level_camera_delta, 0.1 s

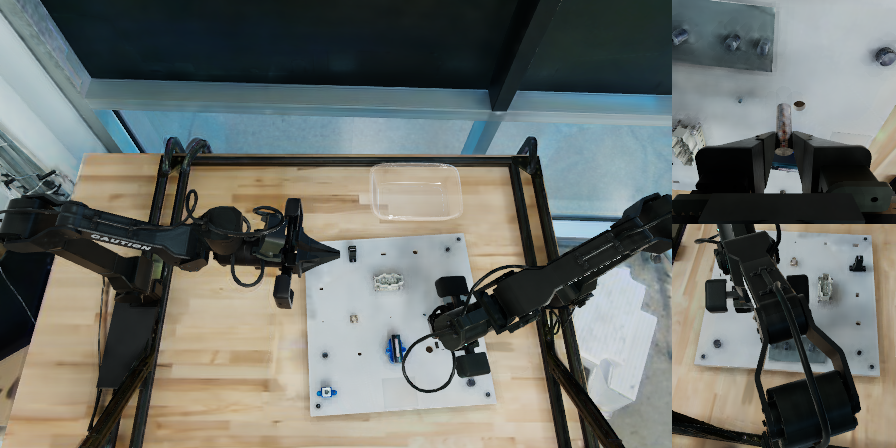R 216 939 207, -32 95 0, 15 5 -99, 15. Camera 1042, 0 90 43, 100 0 0

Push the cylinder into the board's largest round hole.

R487515483501500496485
